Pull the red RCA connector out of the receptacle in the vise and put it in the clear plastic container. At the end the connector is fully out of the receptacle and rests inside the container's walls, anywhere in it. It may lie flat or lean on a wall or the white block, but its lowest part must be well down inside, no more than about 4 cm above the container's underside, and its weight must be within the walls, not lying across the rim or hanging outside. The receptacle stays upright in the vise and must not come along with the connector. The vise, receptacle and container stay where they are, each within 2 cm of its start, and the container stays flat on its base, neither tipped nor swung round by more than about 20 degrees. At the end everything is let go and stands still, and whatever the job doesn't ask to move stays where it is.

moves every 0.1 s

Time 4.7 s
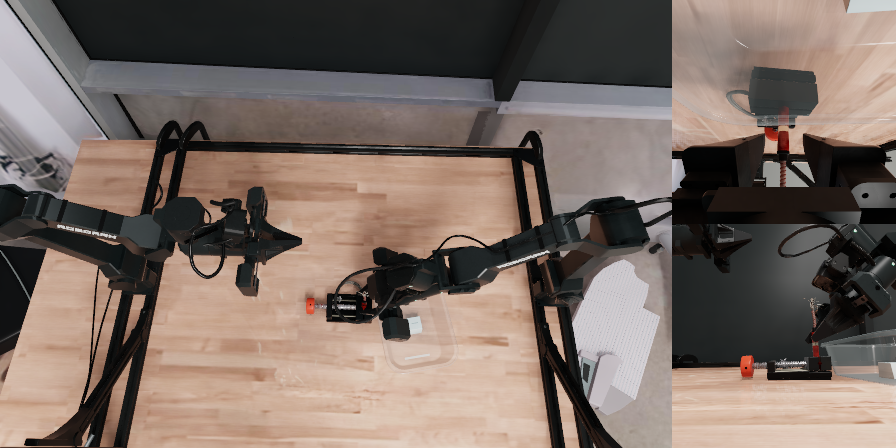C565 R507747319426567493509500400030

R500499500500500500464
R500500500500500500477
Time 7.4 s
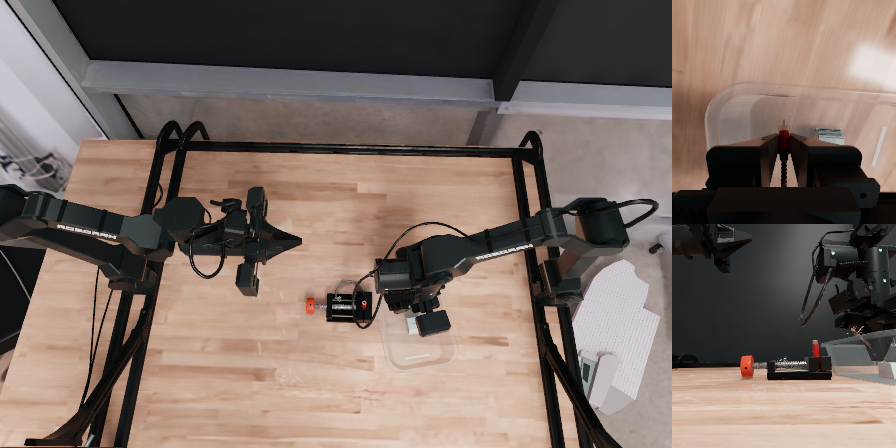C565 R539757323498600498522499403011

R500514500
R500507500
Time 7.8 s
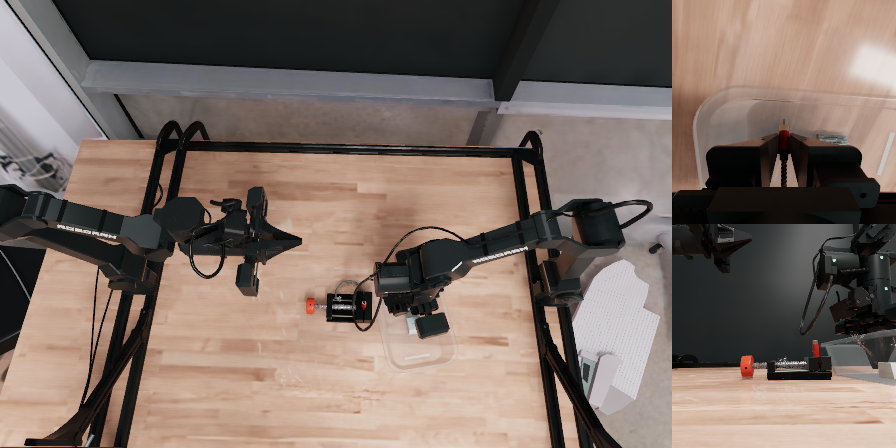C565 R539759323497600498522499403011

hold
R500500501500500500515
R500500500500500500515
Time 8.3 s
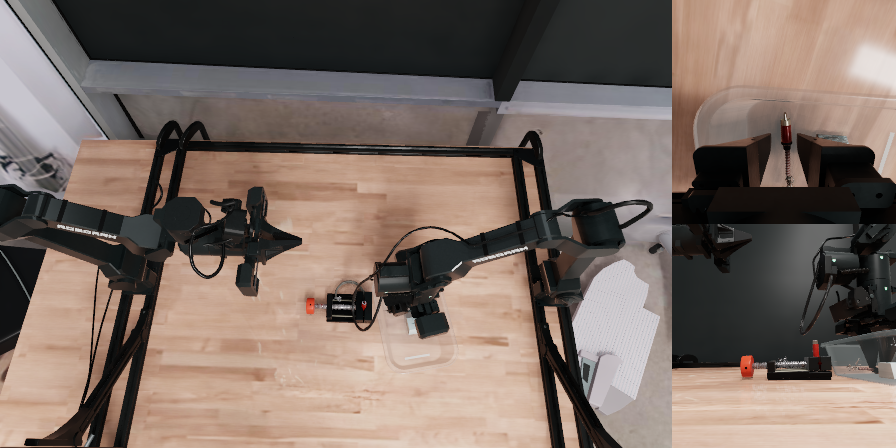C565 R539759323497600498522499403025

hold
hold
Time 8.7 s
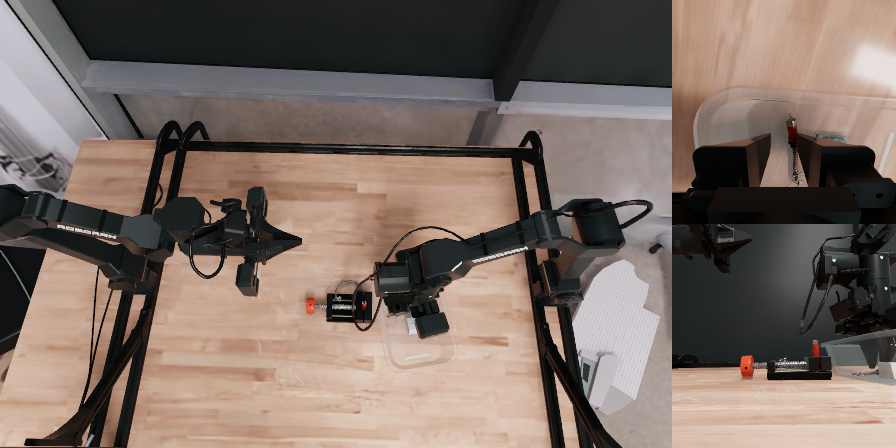C565 R539759323498600498522499403025

R500475500
R501460501
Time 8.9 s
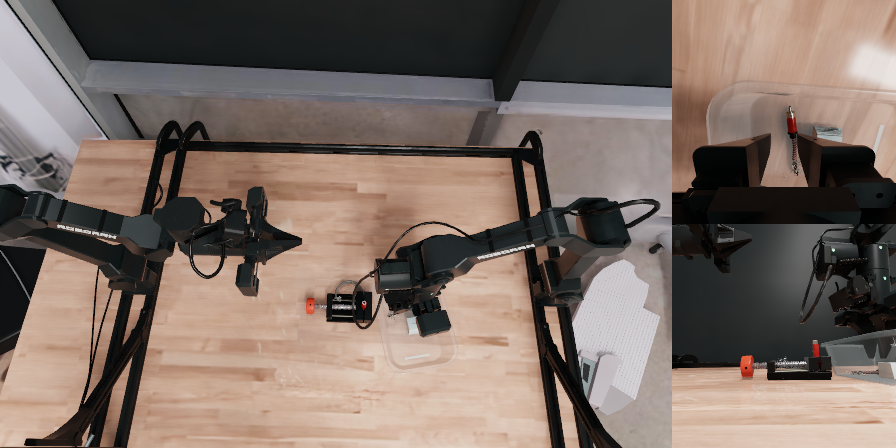C565 R539753323498600498522499403025

R503453501
R506449502
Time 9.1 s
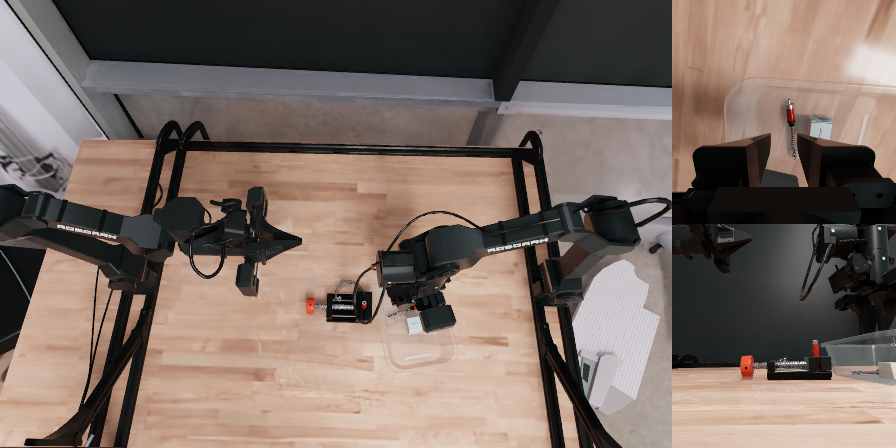C565 R539745323498600498522499402025

R509450503
R510461503
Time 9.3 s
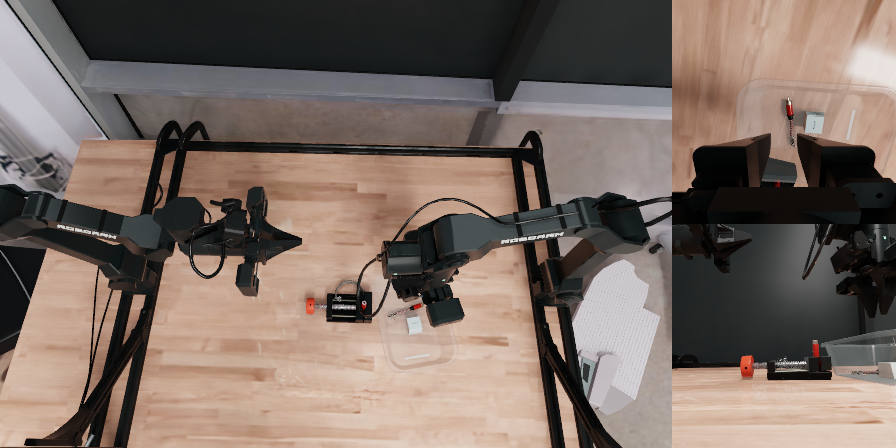C565 R541733323498600498522499402025

R509471503
R505486502
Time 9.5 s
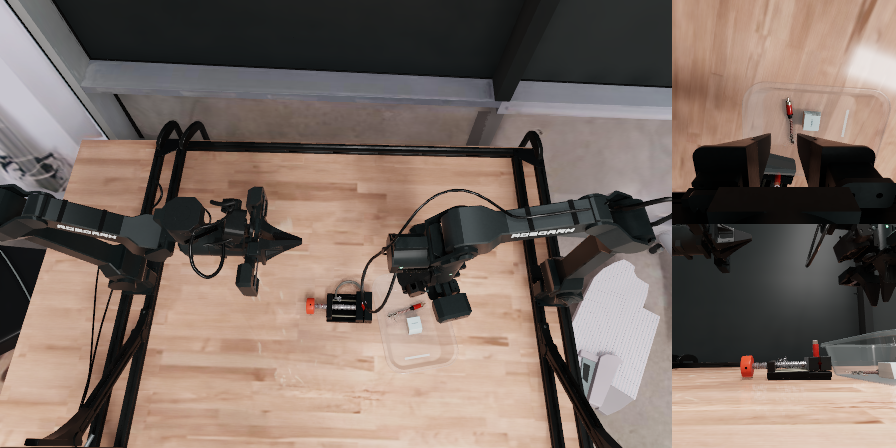C565 R542729324498600498522499402025

R502495501
hold
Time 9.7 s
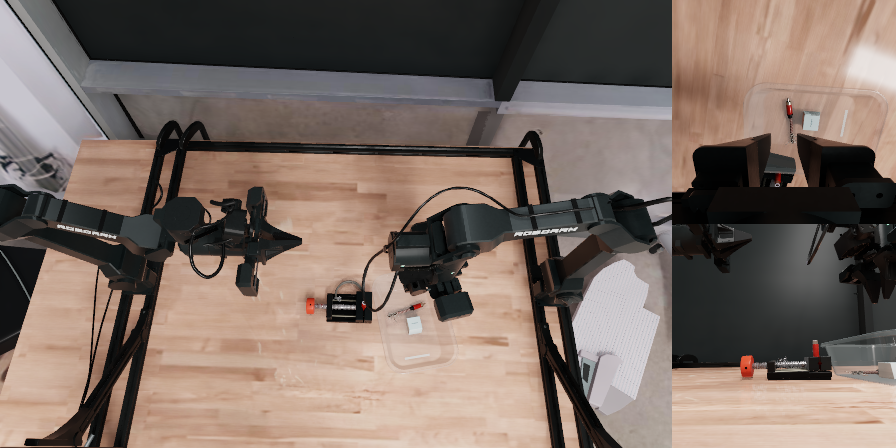C565 R543728324498600498522499402025

hold
hold
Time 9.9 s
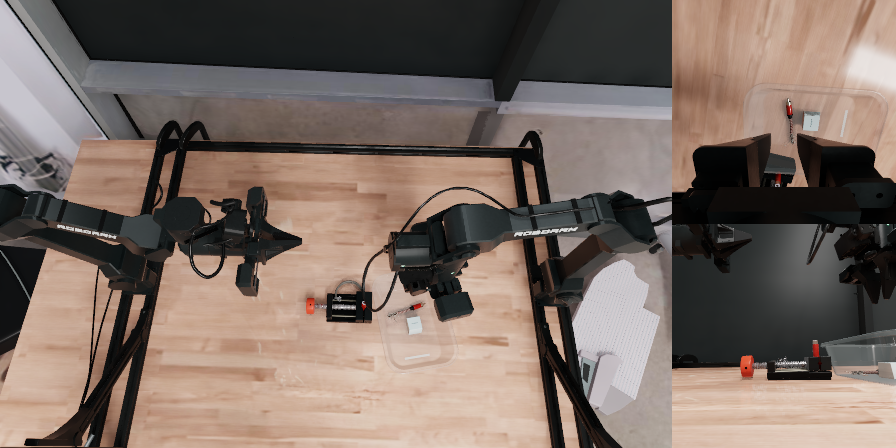C565 R543728324498600498522499402025

hold
hold
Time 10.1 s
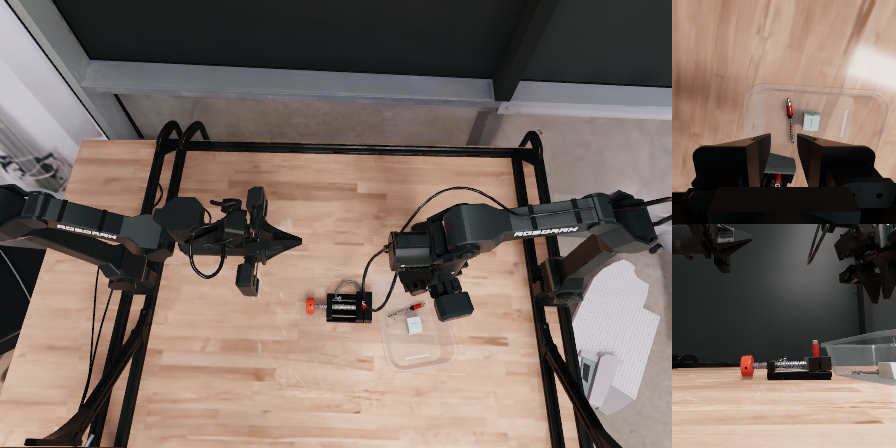C565 R543728324498600498522499402025

hold
hold
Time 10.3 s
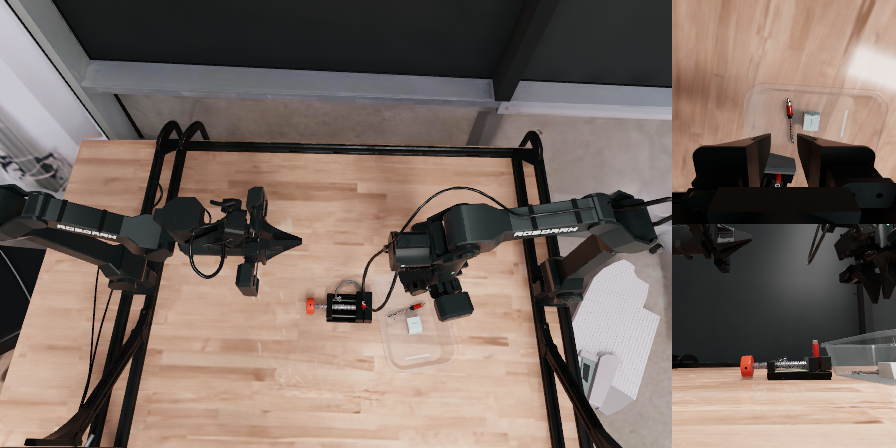C565 R543728324498600498522499402025

hold
hold
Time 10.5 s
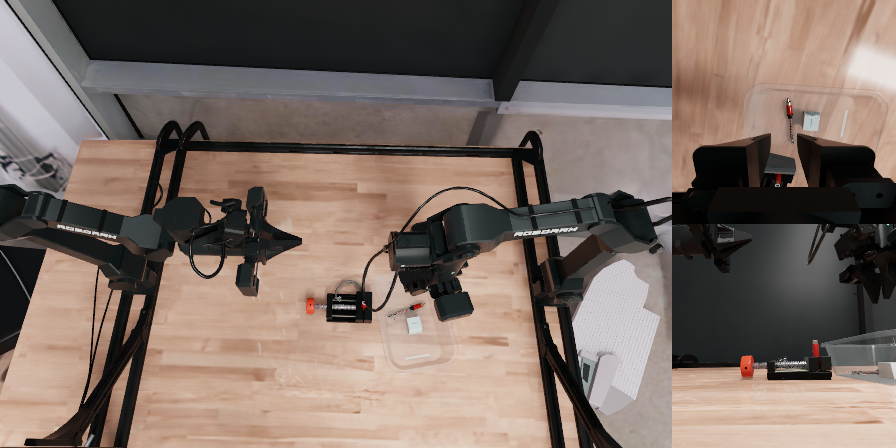C565 R543728324498600498522499402025

hold
hold
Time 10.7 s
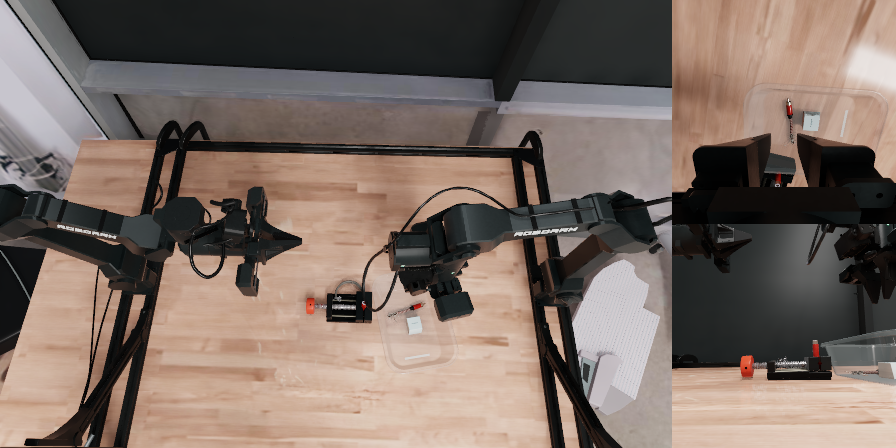C565 R543728324498600498522499402025

done
